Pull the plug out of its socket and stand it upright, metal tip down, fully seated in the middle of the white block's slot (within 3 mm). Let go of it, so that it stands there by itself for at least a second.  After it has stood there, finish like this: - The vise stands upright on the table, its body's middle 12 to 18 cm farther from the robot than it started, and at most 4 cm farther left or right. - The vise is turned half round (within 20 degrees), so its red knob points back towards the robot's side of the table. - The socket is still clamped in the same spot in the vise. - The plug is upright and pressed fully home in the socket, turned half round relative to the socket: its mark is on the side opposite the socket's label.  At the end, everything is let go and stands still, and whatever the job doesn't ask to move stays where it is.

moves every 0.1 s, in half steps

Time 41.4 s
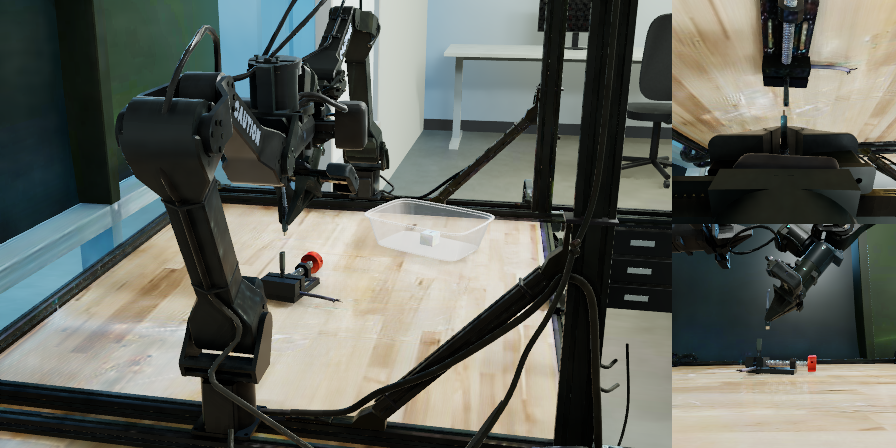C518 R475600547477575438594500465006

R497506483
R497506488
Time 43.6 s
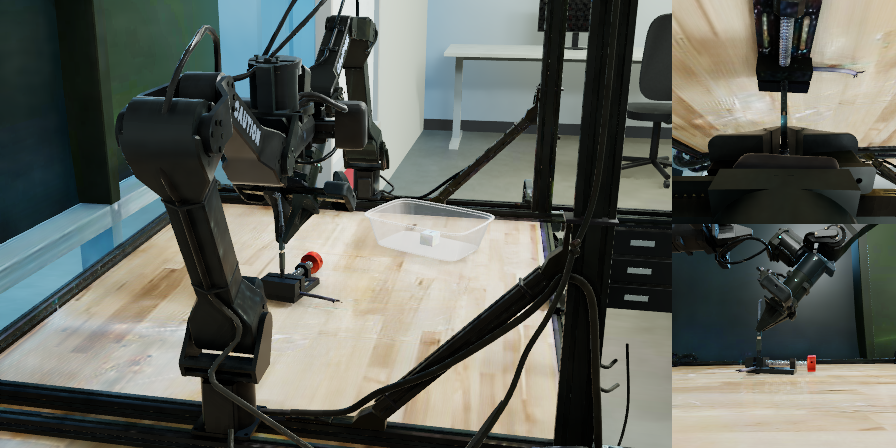C518 R474606543477575438594500465006

R501516502
R500512500
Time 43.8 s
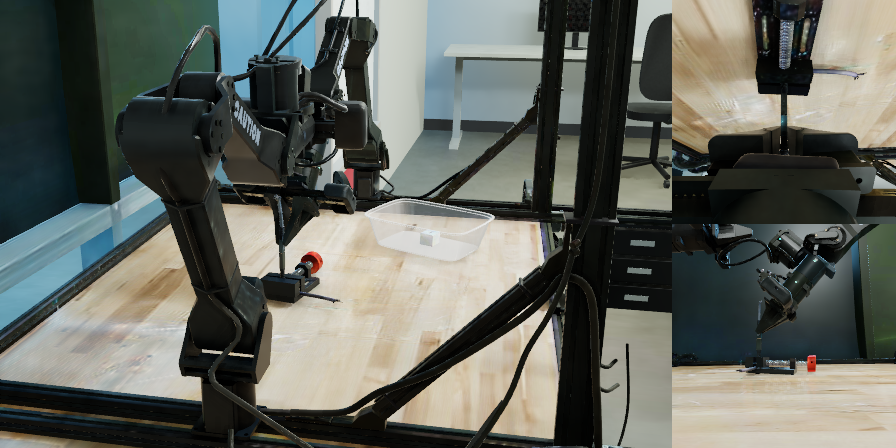C518 R474606543477575438594500465006

R501508502
R501506502
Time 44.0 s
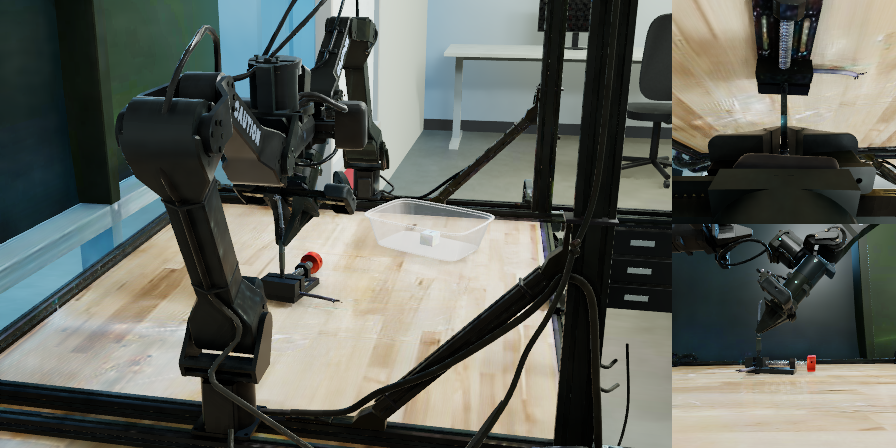C518 R474606543477574437594500465006

R499506503
R499508503
R501508502
R501504502
R501504502
hold
R501506502
R501504502
hold
R501504502
R500504500
R500504500
hold
R501504502
R499506503502500499527
R501504502502500499527
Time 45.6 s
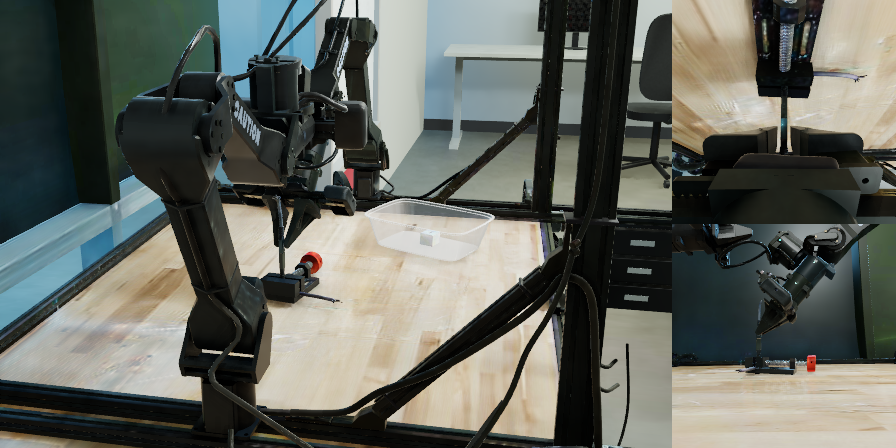C518 R474608543477576439594500465020

R501504502500500500521
R499492498
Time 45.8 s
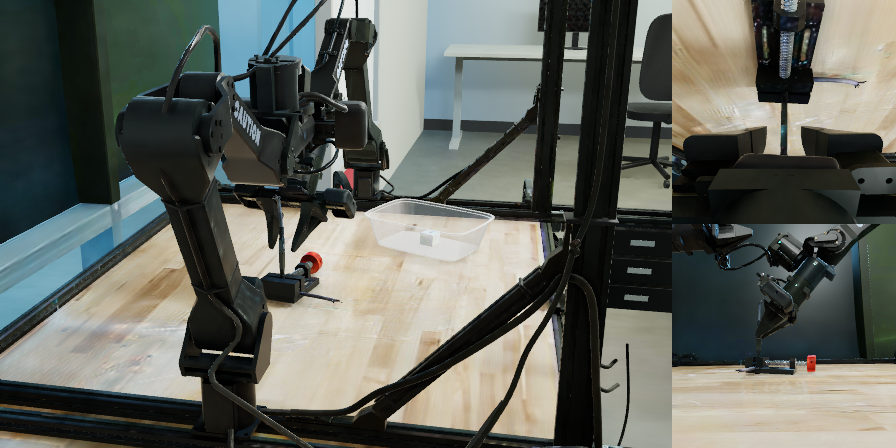C518 R474609543477576439594500465032

R499494498
hold
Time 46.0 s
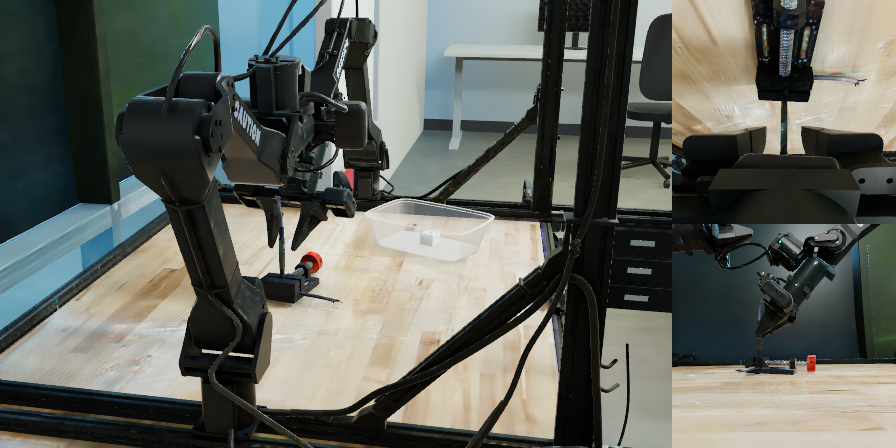C518 R474608543477575438594500465033

hold
R509478523
R519460547
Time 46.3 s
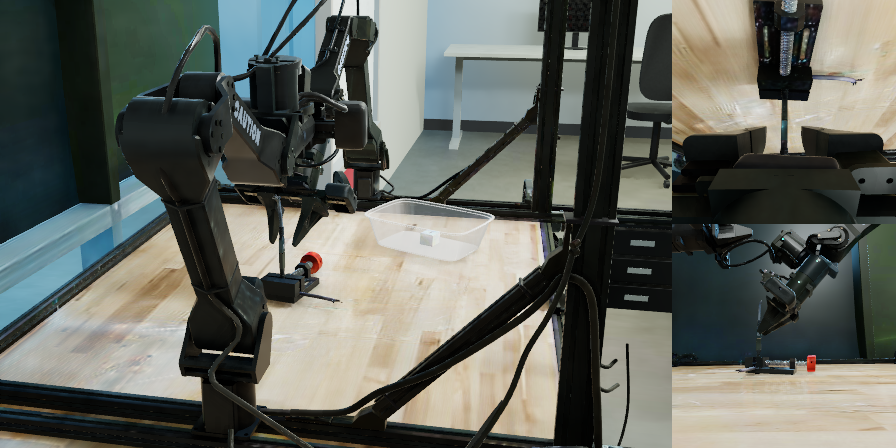C518 R475605546477575438594500466032

R520448558
R520450558
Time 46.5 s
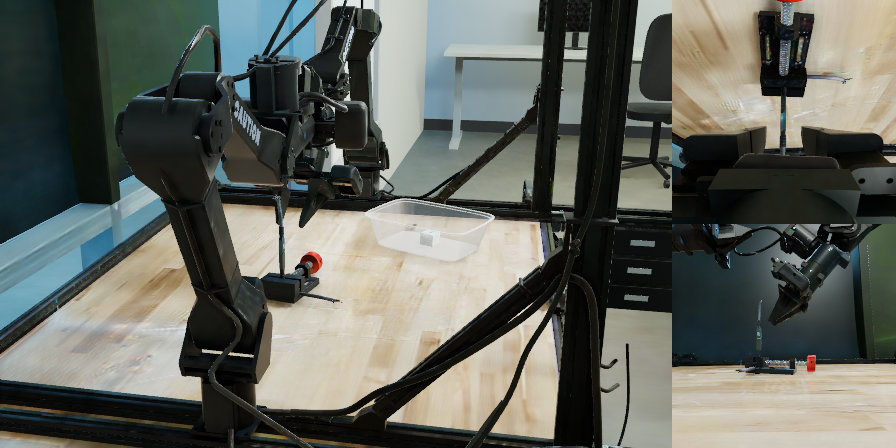C518 R477600552477575438594500466032

R511472535
R504490511
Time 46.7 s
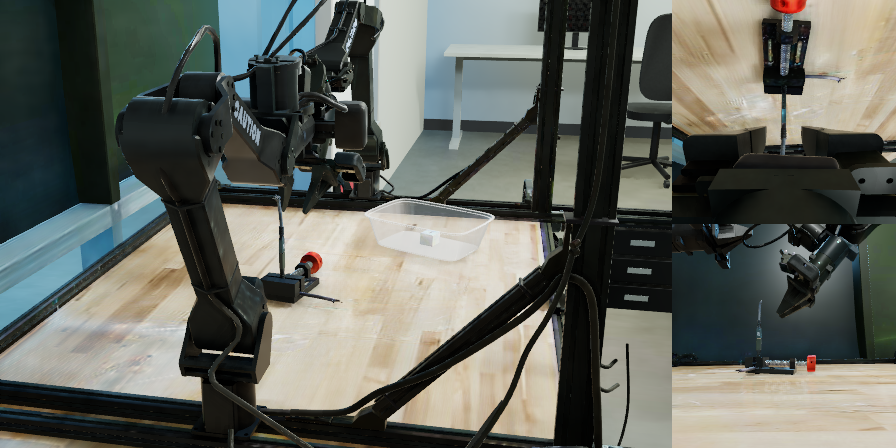C518 R478597554477575438594500466032

hold
hold
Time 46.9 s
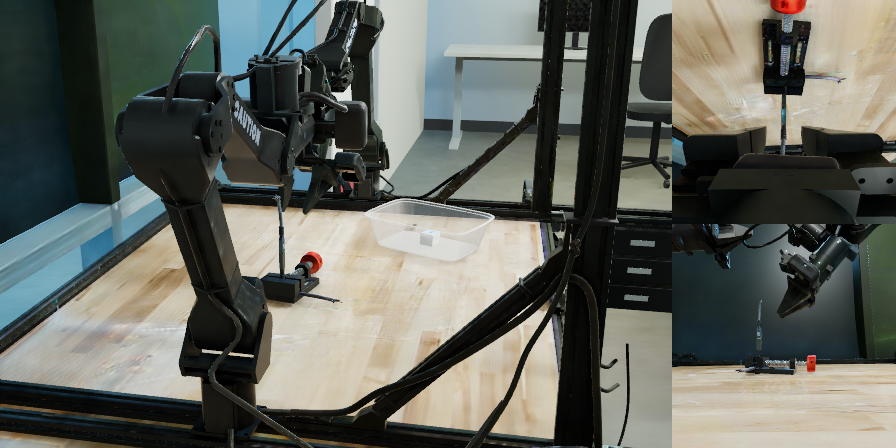C518 R478597554477575438594500466032

hold
hold
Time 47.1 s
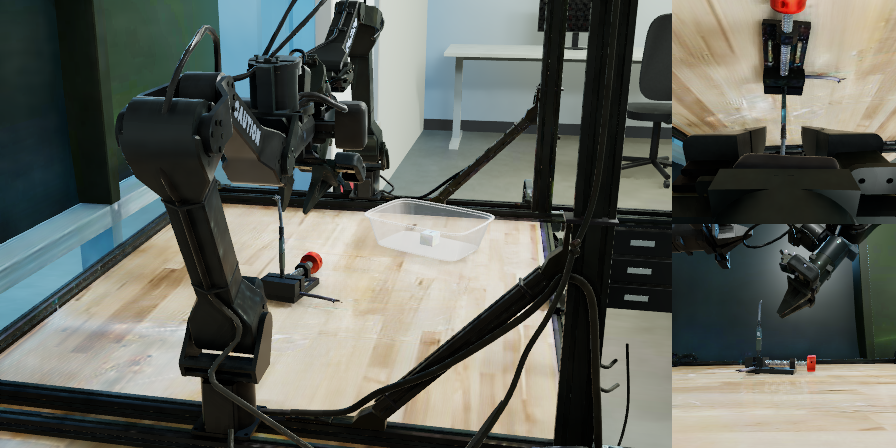C518 R478597554477575438594500466033

hold
hold
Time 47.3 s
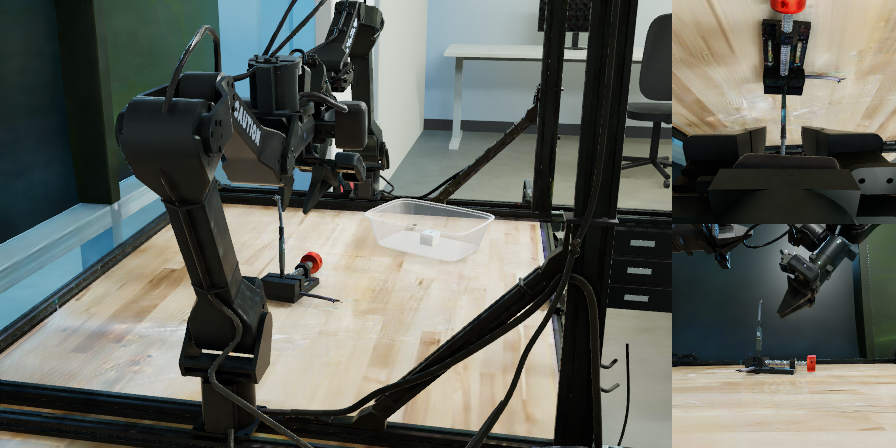C518 R478597554477575438594500466032

hold
hold
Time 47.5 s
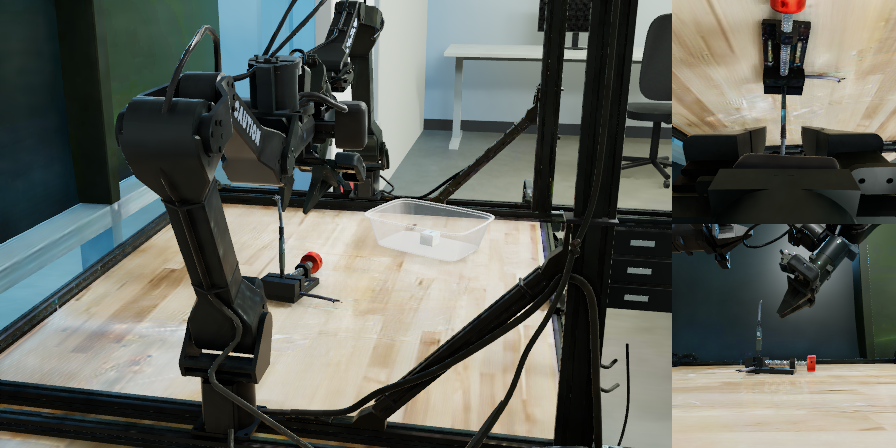C518 R478597554477575438594500466032

hold
hold
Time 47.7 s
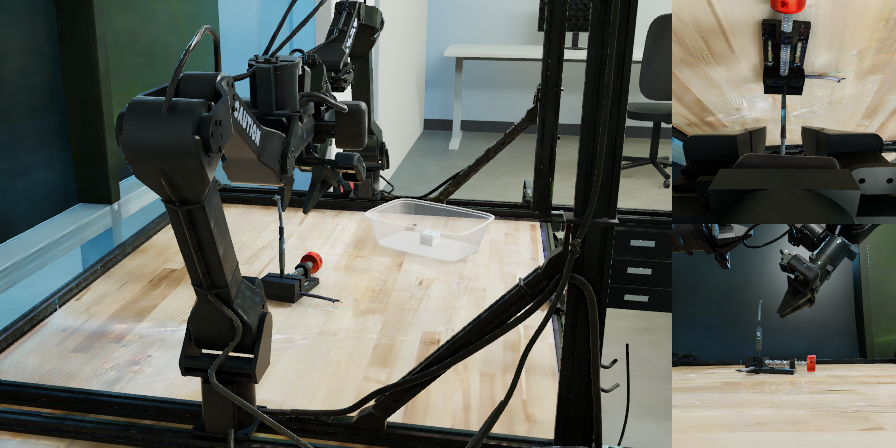C518 R478597554477575438594500466032

hold
hold
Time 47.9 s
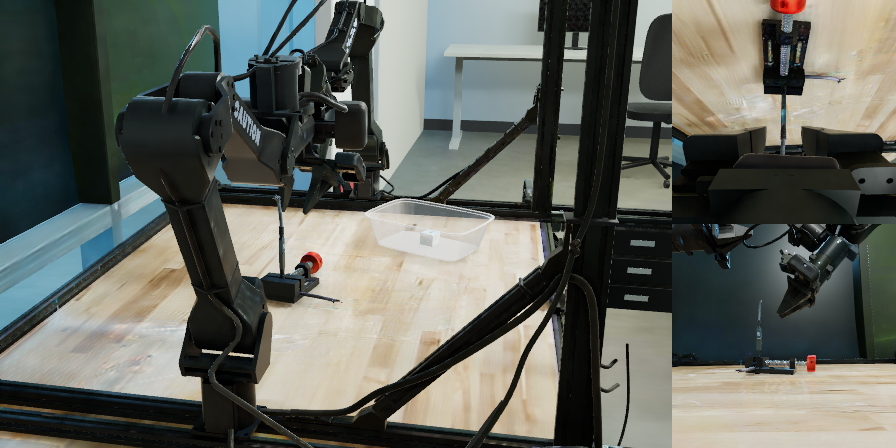C518 R478597554477575438594500466032

done
